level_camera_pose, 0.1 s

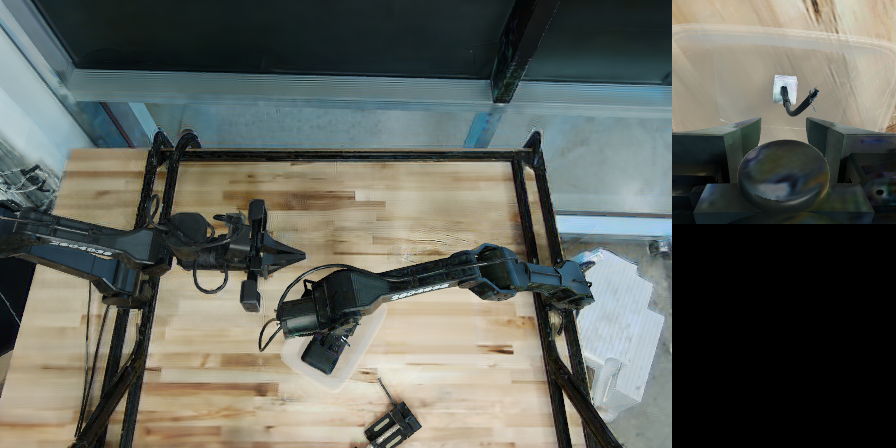R 1 951 207, -6 100 2, -47 -1 -88, 37. Camera 1051, 0 91 42, 100 0 0
R500738302494600502453499412037

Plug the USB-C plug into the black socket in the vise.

R500739302497600502453500412036
